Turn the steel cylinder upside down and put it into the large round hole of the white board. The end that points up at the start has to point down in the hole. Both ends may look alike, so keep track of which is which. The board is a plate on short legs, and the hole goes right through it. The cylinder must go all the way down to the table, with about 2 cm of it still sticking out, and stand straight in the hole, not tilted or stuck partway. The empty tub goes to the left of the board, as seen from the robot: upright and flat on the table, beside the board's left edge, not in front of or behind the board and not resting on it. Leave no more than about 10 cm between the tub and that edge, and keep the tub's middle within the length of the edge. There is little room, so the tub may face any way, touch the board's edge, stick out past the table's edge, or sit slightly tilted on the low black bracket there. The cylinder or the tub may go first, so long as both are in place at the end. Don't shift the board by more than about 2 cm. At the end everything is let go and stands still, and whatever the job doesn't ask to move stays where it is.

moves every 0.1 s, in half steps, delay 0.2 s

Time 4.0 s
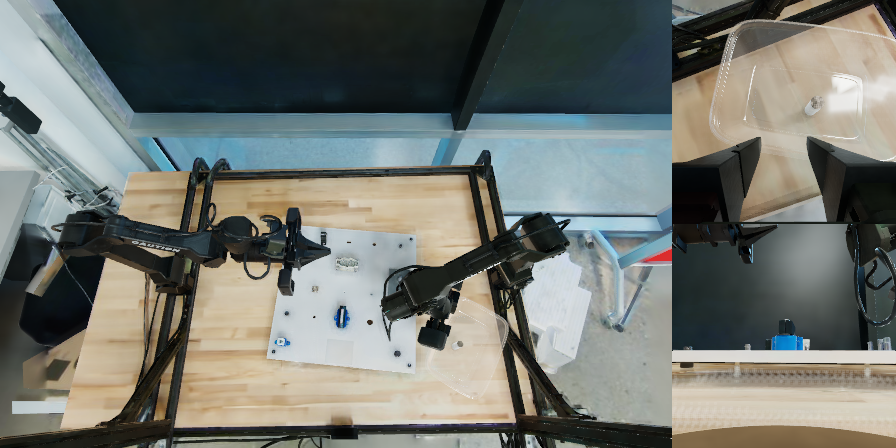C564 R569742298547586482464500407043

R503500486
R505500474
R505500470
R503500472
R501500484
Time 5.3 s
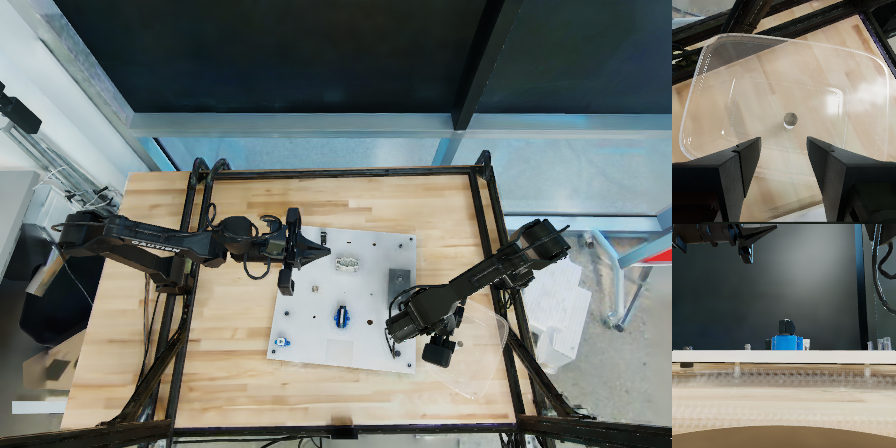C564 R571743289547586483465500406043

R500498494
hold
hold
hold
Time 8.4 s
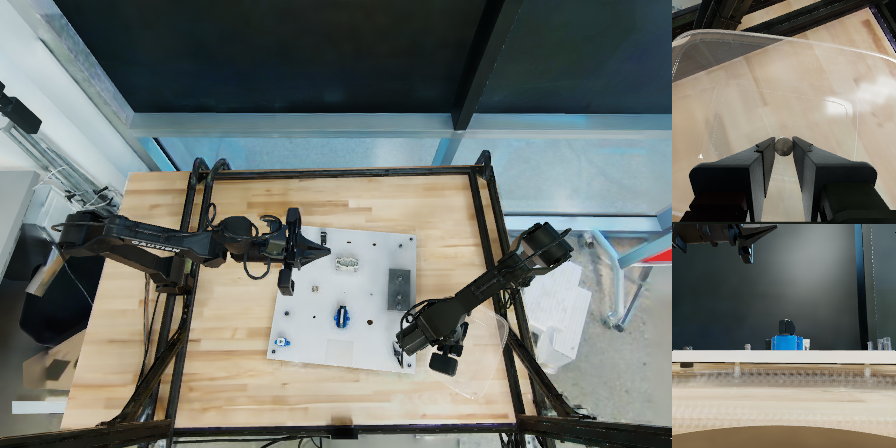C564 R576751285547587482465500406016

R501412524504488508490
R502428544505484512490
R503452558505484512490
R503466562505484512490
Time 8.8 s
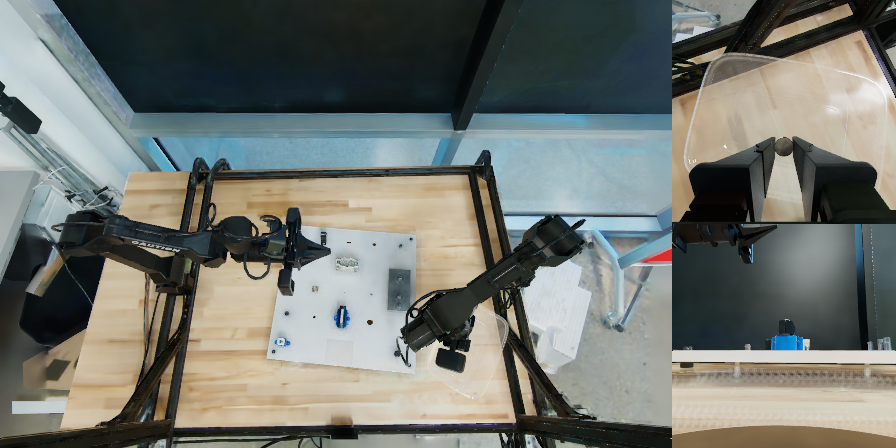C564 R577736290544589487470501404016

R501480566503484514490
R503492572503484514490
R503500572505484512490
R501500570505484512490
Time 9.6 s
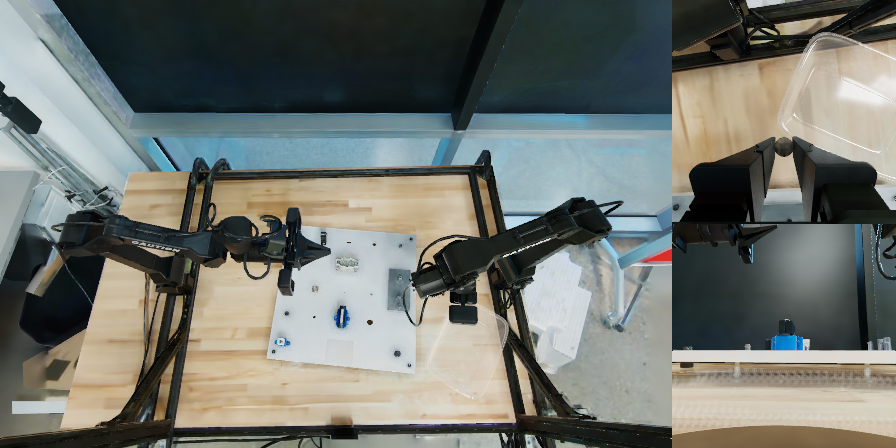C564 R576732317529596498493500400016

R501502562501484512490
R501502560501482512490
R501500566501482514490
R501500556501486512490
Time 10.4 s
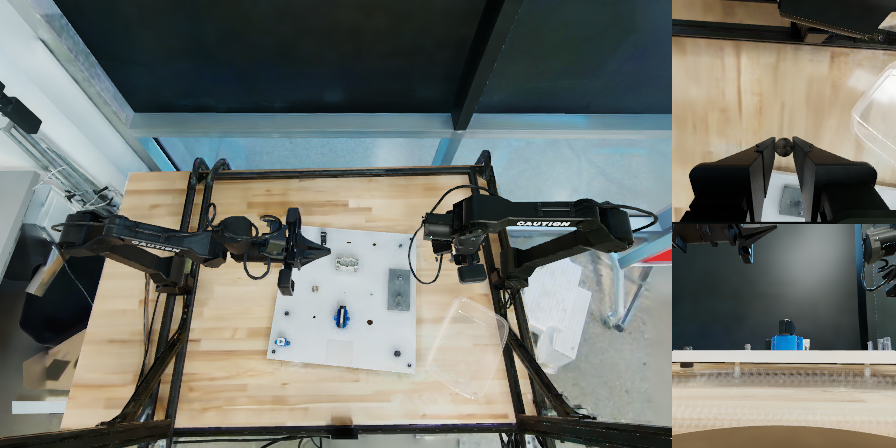C564 R577732342511599502515500401016

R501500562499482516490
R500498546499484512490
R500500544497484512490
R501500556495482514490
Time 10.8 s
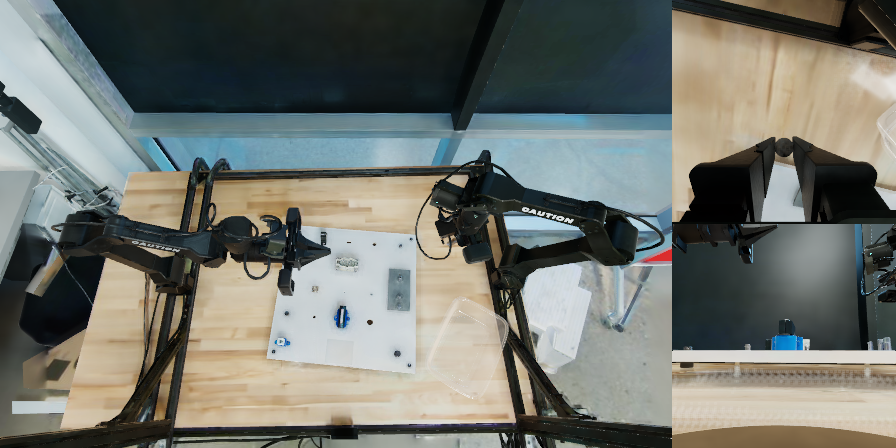C564 R577732353501600502527501404016

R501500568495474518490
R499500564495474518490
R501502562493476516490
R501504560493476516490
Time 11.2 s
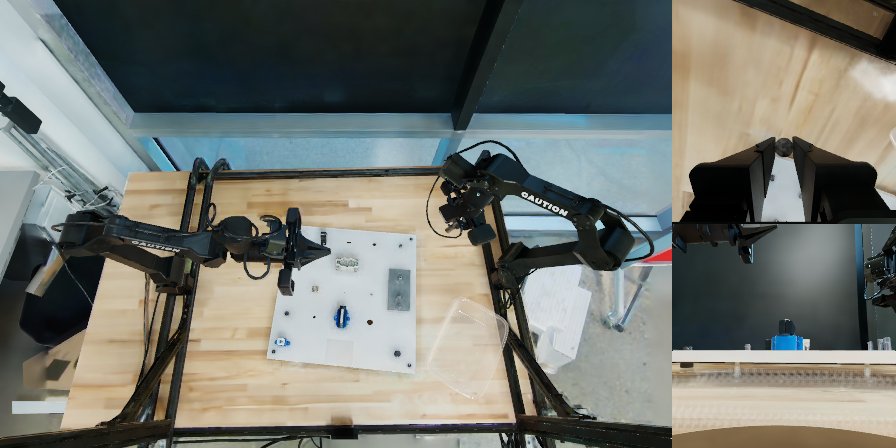C564 R577733365490599496539500408016

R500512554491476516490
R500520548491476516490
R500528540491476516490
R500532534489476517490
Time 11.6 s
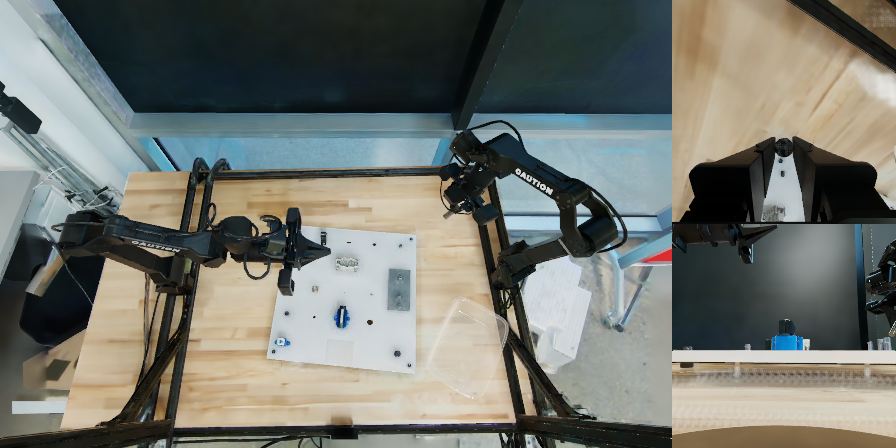C564 R577735376480597487553500415016

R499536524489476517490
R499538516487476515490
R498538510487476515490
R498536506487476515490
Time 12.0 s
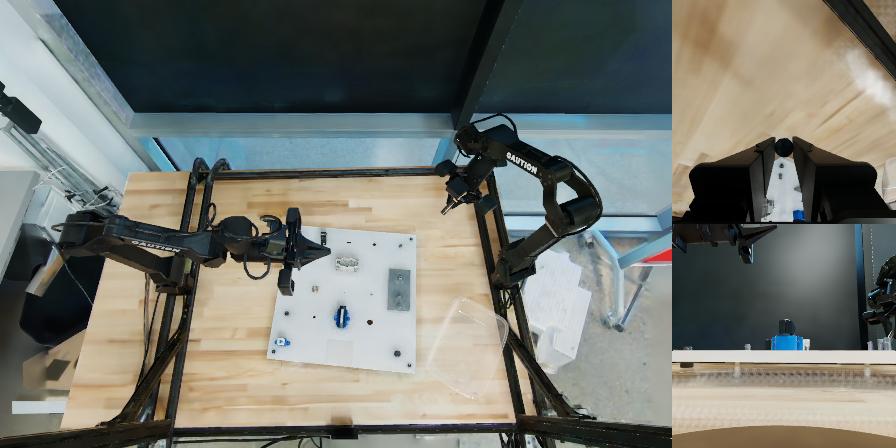C564 R576742381472593476566501425016

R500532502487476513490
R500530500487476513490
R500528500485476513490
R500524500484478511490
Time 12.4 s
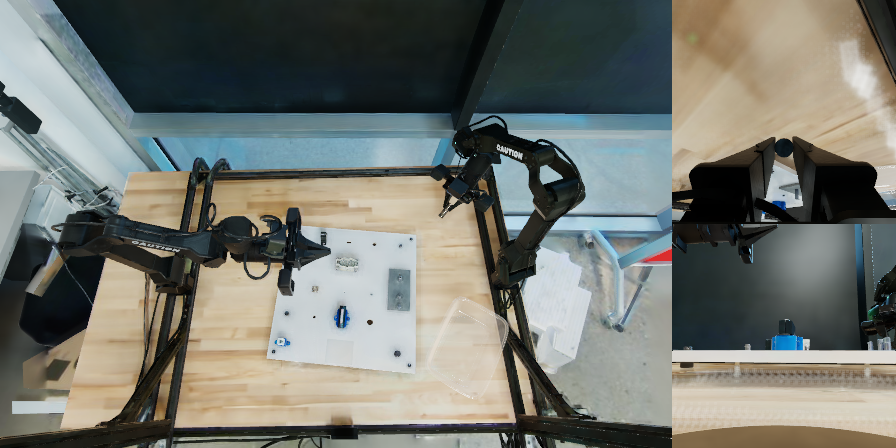C564 R576749382469587462578501437016

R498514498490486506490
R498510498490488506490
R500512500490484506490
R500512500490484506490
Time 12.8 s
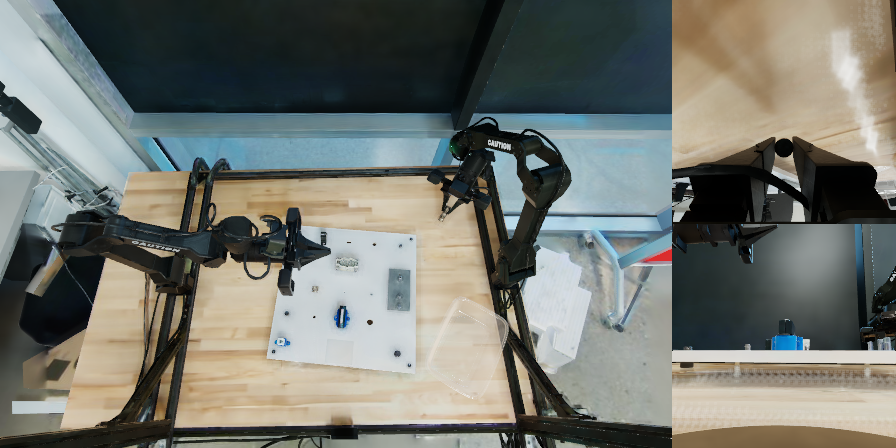C564 R575753381469582452584500446016

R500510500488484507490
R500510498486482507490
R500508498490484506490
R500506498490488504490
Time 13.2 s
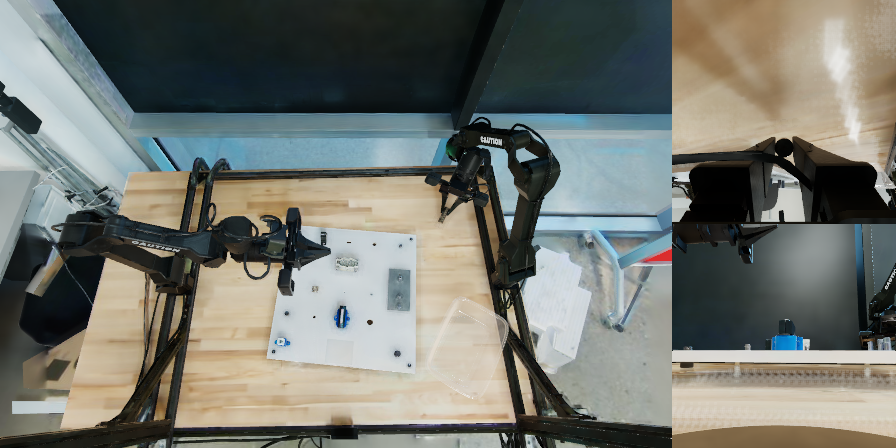C564 R575755381471576441590501457016

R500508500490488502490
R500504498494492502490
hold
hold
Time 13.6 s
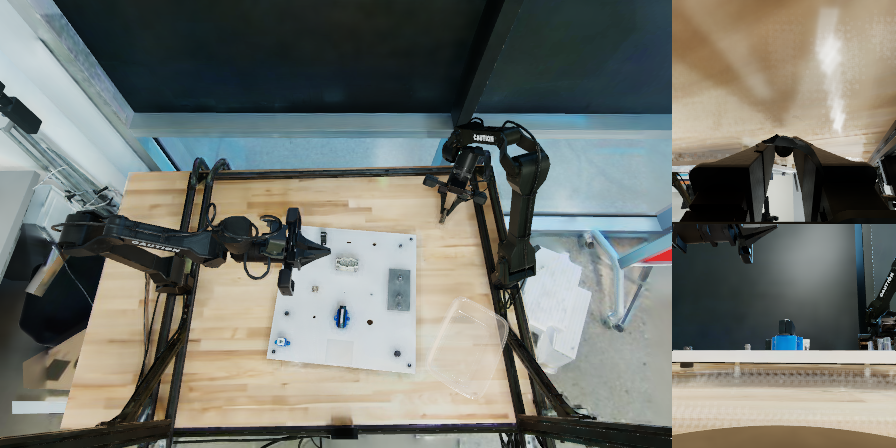C564 R575757381474571435593502464016

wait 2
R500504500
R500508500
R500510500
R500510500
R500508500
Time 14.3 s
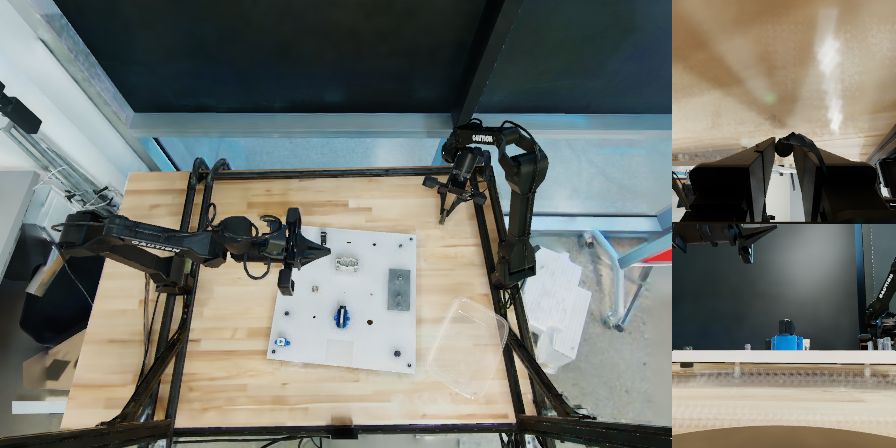C564 R575758381474571435593502464016

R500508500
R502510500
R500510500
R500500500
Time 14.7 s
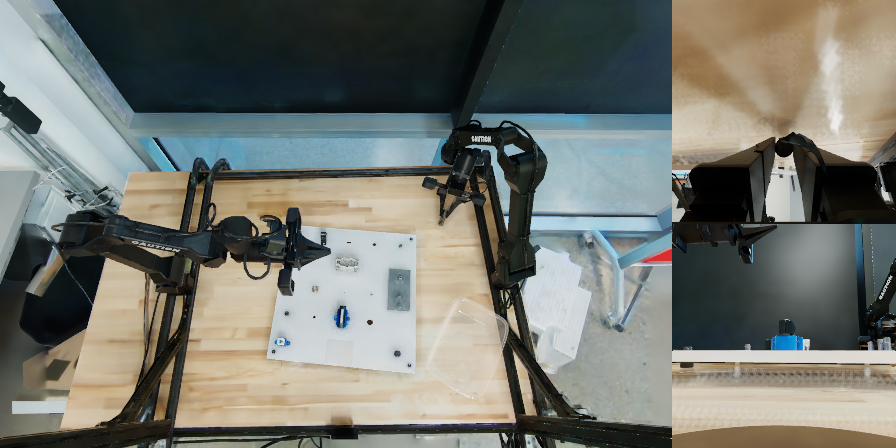C564 R575759381473571435593502464016

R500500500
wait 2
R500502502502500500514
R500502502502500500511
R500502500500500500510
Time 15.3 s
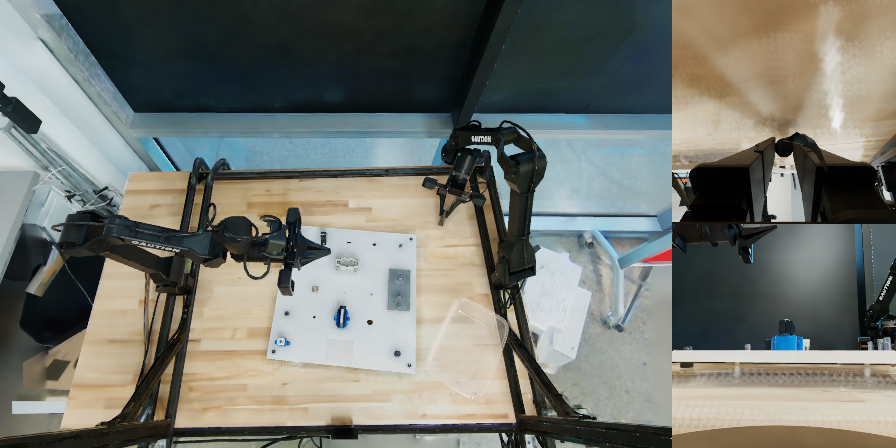C564 R575759381473571435593502463017

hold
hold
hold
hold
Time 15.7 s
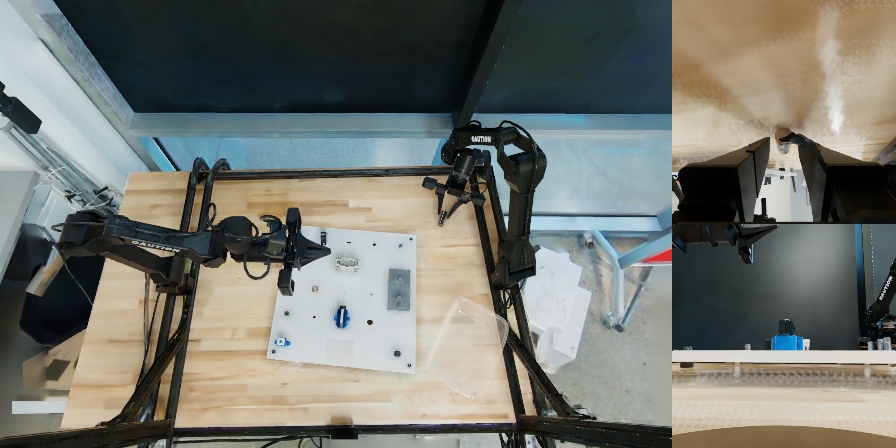C564 R575760381473572435593502464026

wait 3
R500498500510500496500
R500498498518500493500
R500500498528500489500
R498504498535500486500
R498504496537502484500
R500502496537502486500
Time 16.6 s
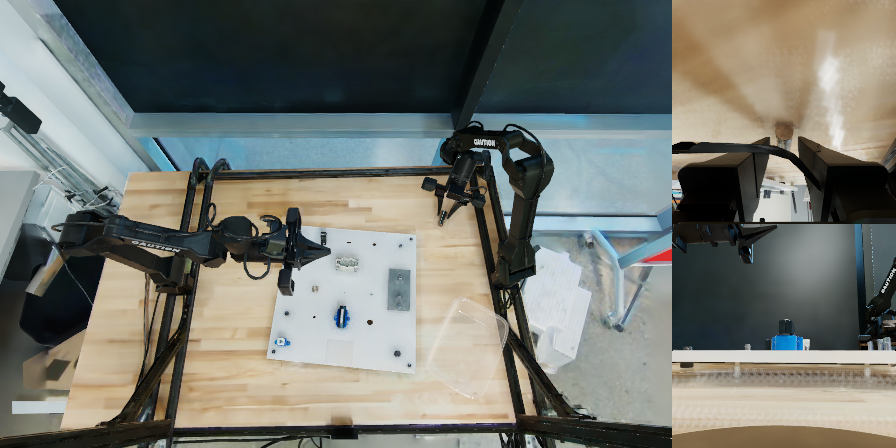C564 R575760381479583449593502464026

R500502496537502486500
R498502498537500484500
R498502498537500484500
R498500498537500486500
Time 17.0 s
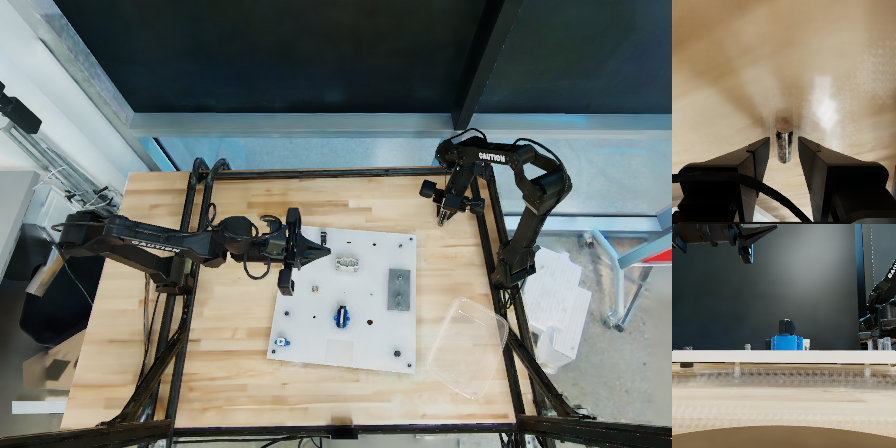C564 R575760380488595473593501464026

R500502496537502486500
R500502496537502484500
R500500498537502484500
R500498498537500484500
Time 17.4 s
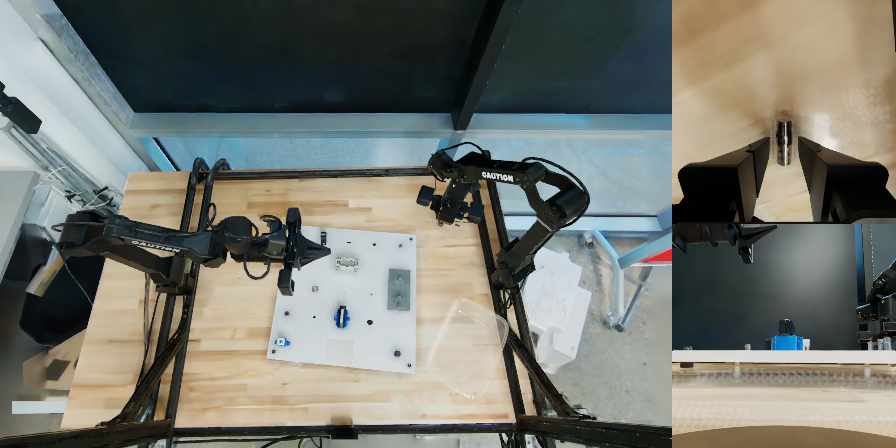C564 R575760380498600498593501464026

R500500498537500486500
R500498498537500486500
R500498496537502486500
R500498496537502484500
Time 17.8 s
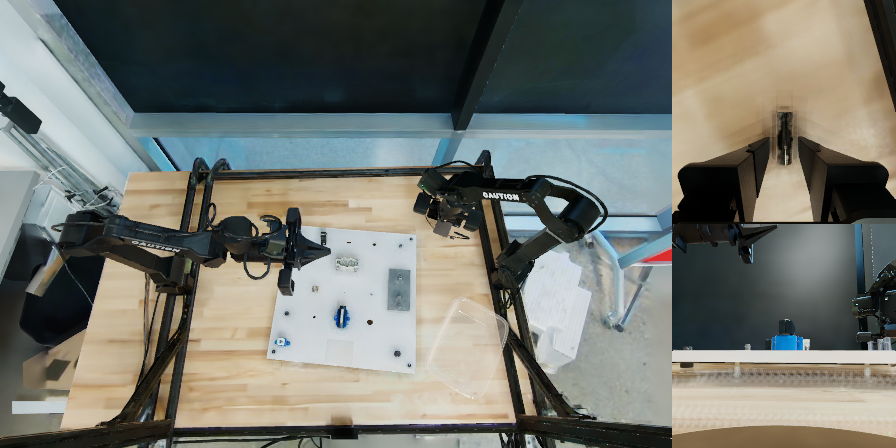C564 R574760379508597523593500465026

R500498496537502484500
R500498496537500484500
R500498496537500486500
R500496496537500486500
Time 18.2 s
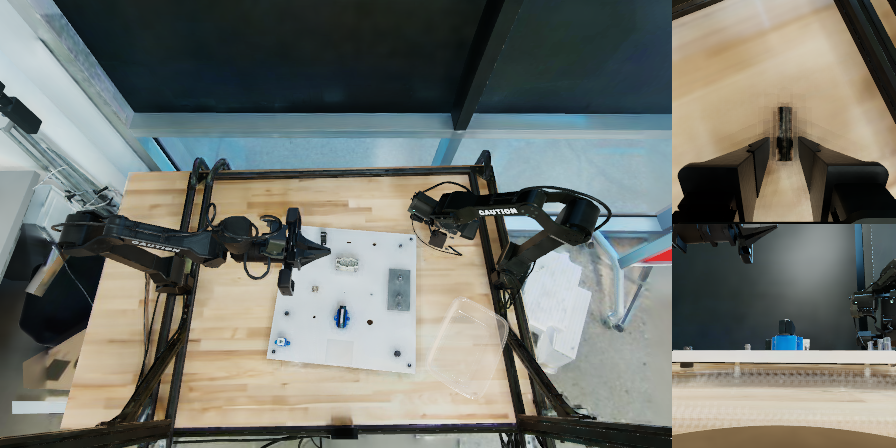C564 R574759379519586548593499464026

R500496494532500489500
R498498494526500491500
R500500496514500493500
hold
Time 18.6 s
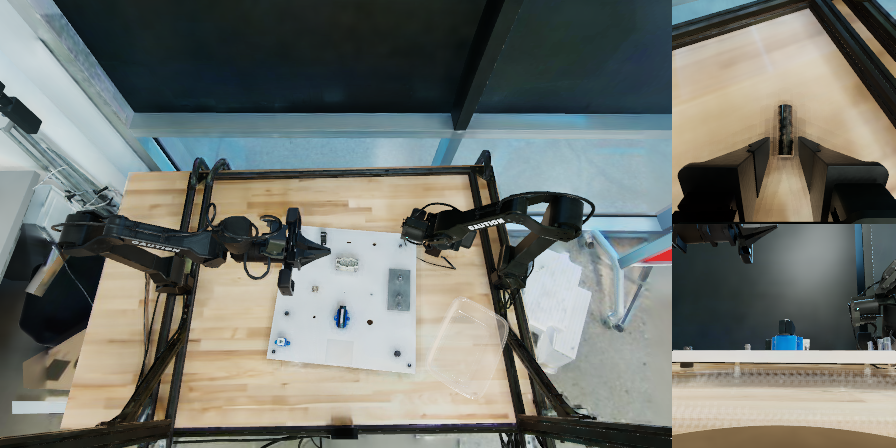C564 R574758378525571565593500464026

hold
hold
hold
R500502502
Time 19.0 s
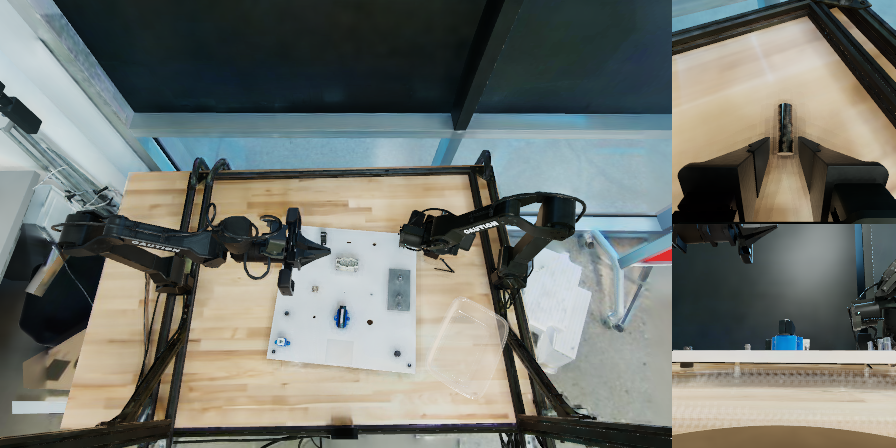C564 R574758378526570567593500464026

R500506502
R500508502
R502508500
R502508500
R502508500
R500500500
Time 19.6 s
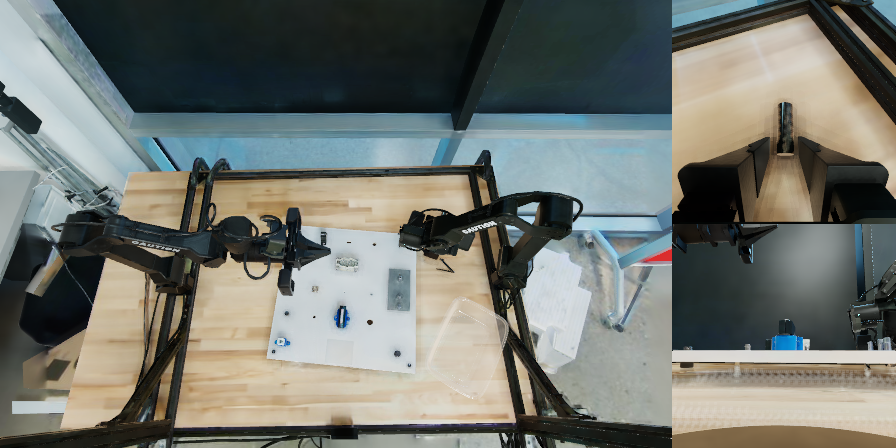C564 R574759378526569567593500464026

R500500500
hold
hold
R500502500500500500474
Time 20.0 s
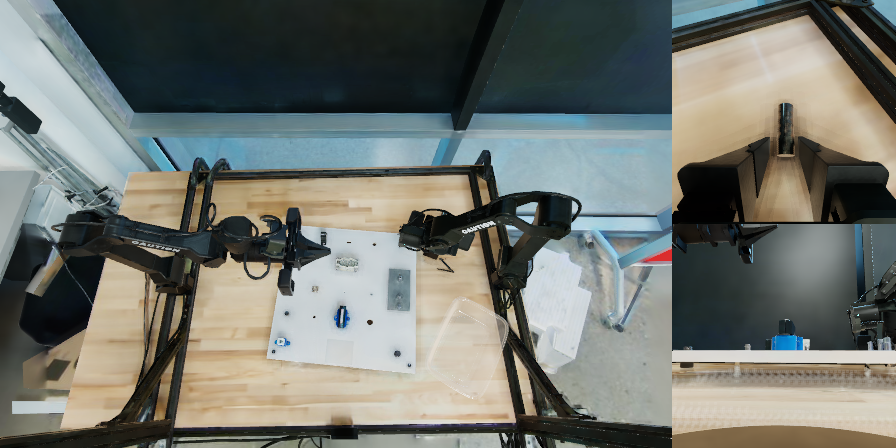C564 R574759378526569567593499464027

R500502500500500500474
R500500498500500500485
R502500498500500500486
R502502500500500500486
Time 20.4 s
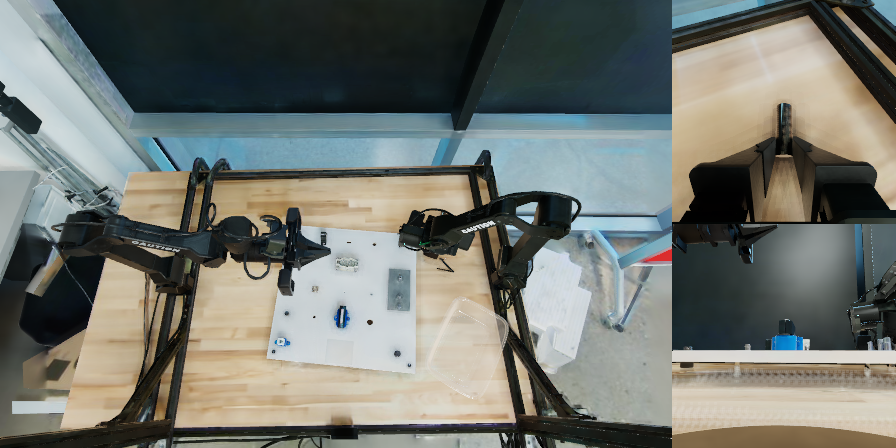C564 R574759378526569568594500465016

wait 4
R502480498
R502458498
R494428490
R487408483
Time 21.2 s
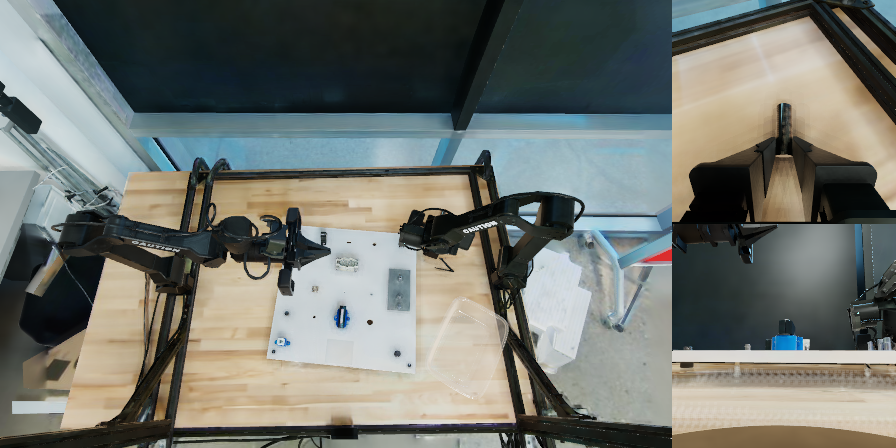C564 R574756378526569567594500465016

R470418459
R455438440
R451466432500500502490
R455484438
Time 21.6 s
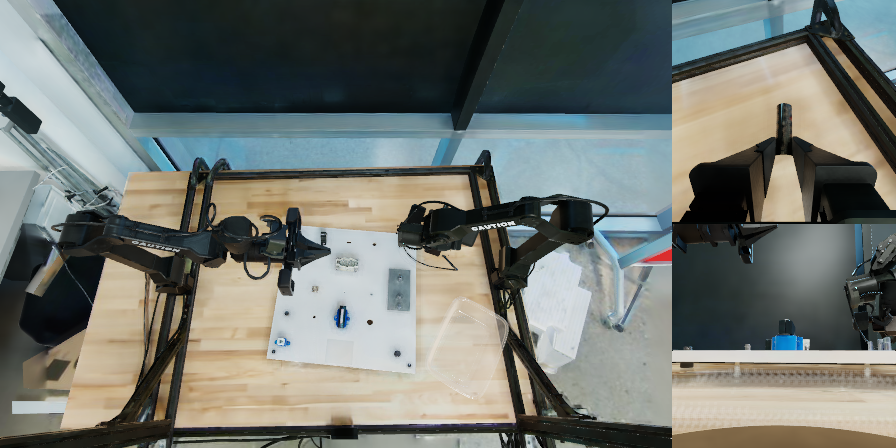C564 R568740371526569568594500465016

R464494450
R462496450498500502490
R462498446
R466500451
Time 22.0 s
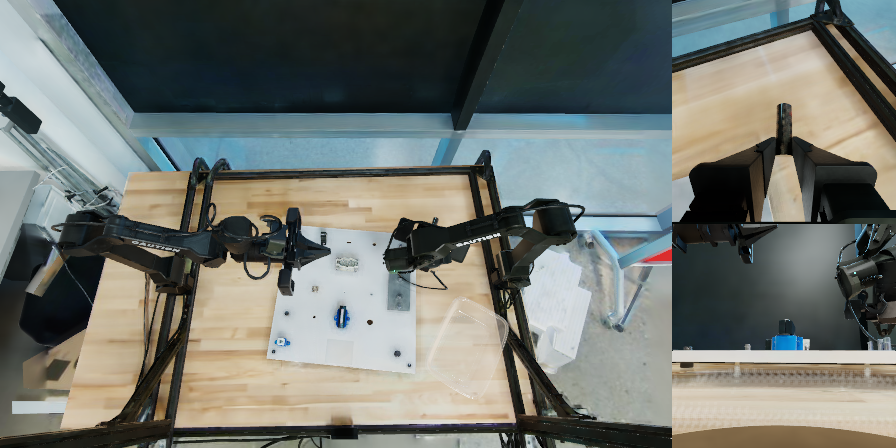C564 R559738360525569567593501464016

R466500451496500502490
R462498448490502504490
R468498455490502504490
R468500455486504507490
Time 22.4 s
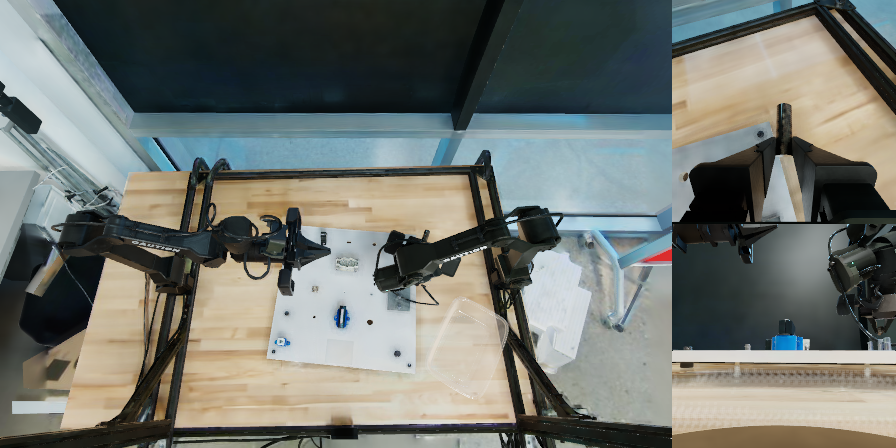C564 R552738349524572565594501465016

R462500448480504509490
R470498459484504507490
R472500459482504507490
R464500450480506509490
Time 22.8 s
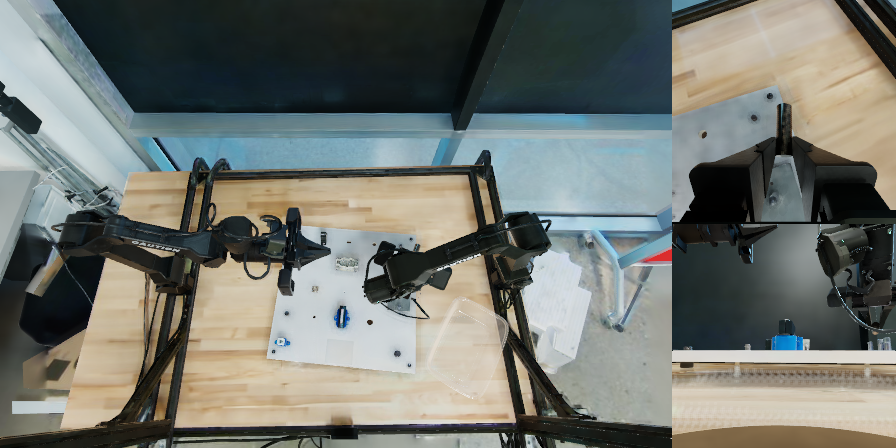C564 R545738340522580556593501462016

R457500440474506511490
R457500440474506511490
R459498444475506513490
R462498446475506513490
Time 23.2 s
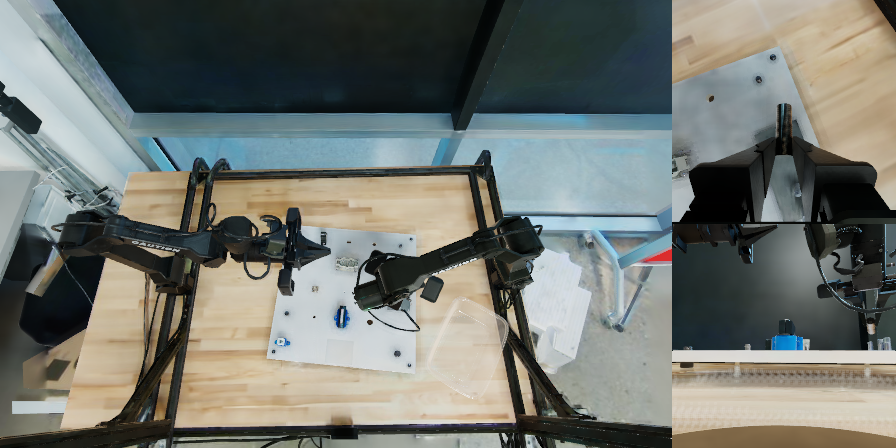C564 R537739330518589542591501458016

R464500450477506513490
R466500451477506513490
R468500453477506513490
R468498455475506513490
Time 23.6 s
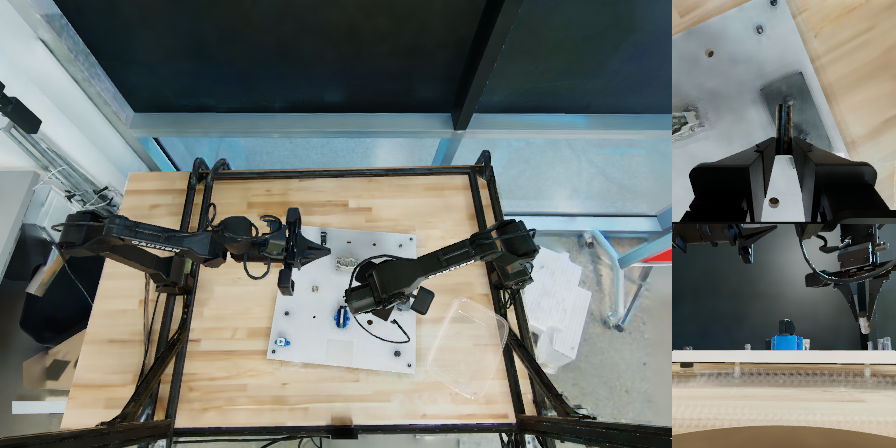C564 R530739319512596527589502454016

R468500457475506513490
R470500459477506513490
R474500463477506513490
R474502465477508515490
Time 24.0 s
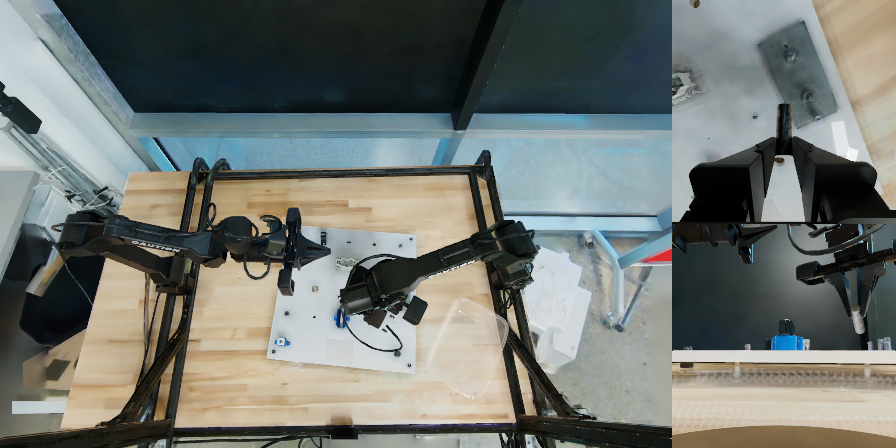C564 R524739311504599509587502450016

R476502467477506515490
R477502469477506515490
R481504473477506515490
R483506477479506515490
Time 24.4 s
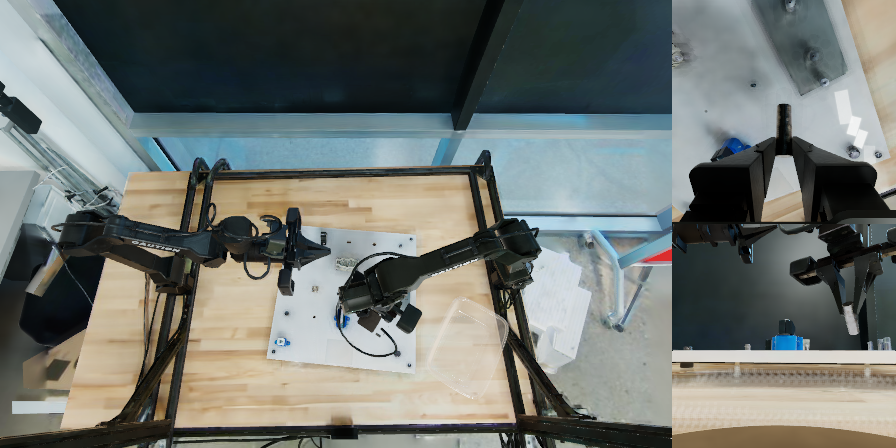C564 R519740304494600493584502446016

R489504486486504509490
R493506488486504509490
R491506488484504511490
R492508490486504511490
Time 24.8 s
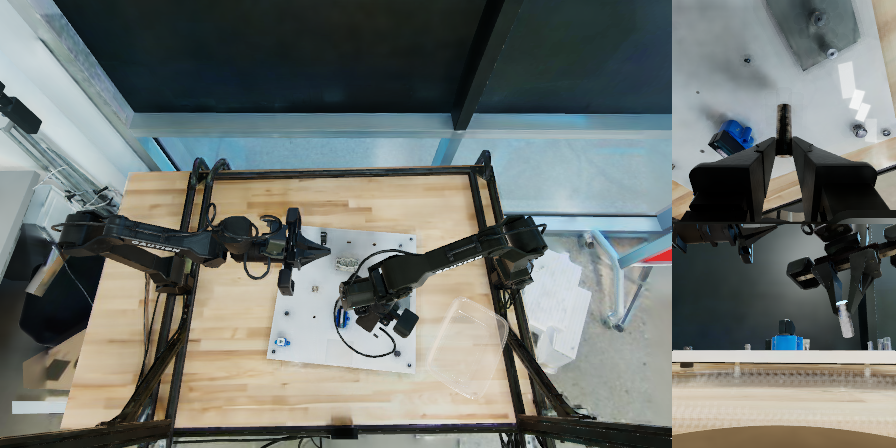C564 R517741300486597482582502443016

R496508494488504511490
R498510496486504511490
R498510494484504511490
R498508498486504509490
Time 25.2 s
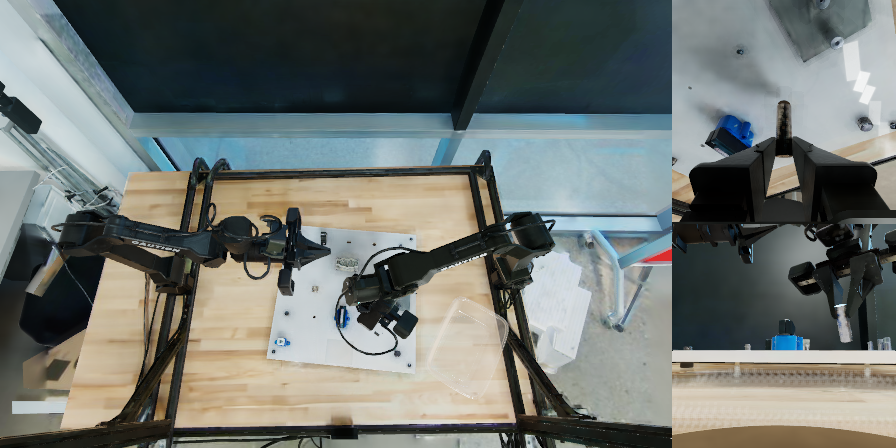C564 R516743299477594473580503440016

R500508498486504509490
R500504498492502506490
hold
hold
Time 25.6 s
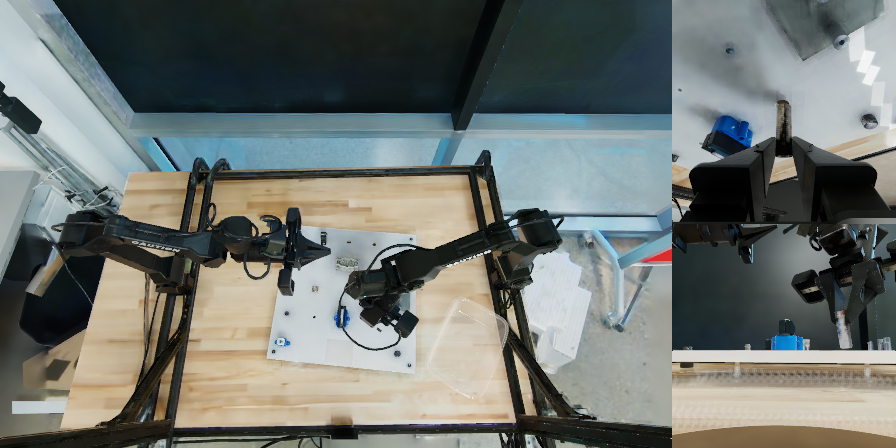C564 R515745298471590466578502438016

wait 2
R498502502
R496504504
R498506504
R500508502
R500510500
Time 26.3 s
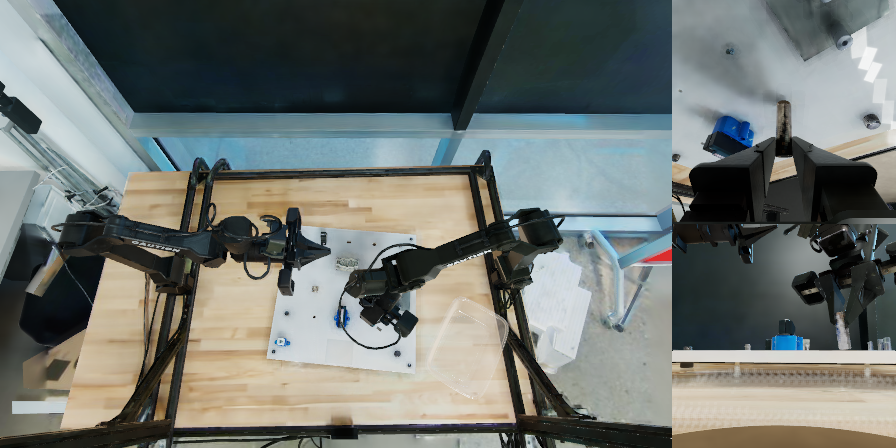C564 R515745299471590467578502438016

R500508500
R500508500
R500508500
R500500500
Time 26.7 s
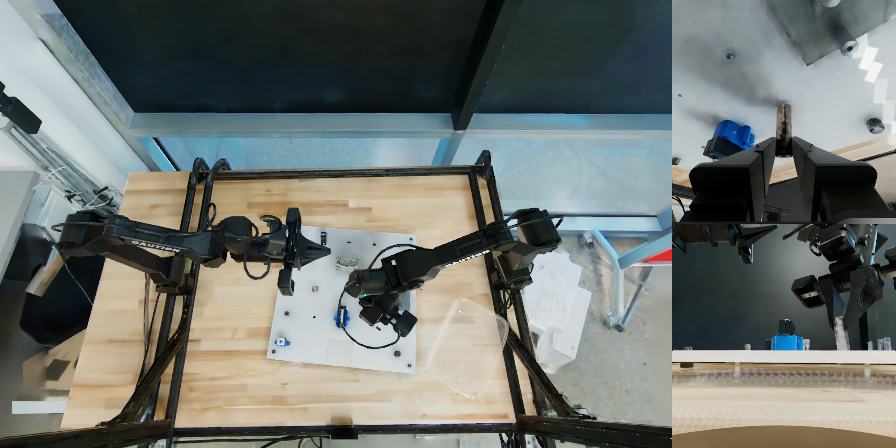C564 R515746299470589466578502438016

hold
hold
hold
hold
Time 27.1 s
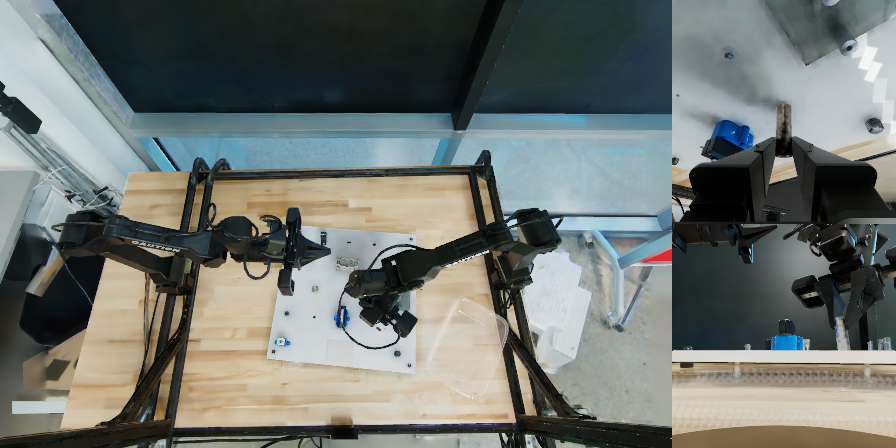C564 R515746299471589466578502438016

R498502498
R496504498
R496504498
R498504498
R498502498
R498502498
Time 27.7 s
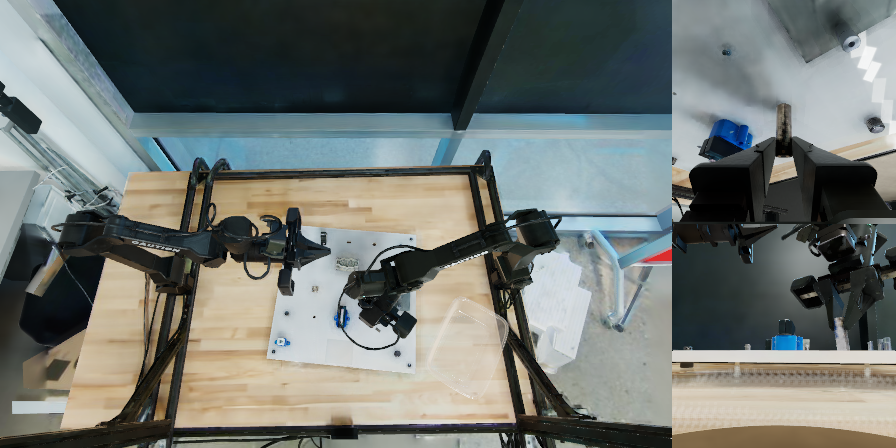C564 R514747298471589466579502438016

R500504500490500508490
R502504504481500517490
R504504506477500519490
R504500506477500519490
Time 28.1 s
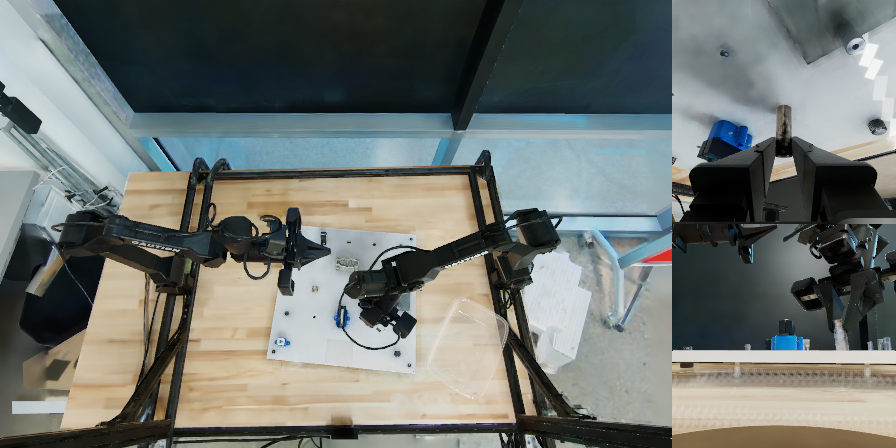C564 R515748298466586461578502438016

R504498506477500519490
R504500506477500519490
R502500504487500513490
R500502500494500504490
